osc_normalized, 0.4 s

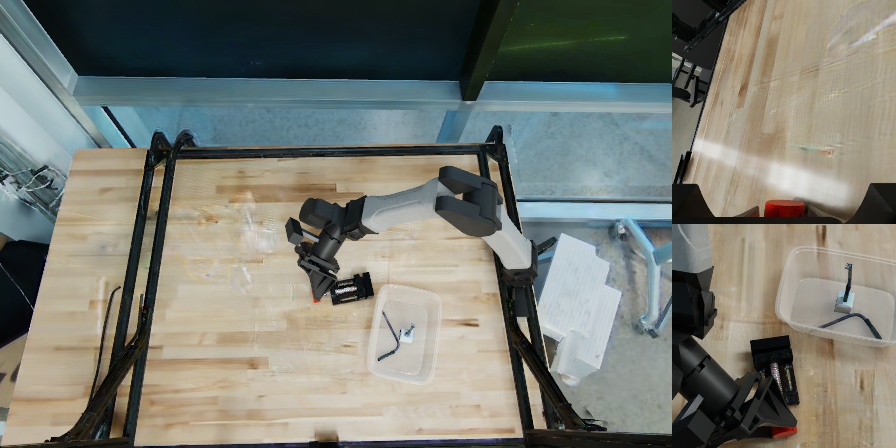R 482 35 28, 53 65 -55, 17 -71 -68, 42. Camera 446 319 1074, -1 -40 -92, -100 1 0

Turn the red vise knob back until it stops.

[-0.003, -0.002, 0.001, 0.000, 0.000, 0.000, -0.14]
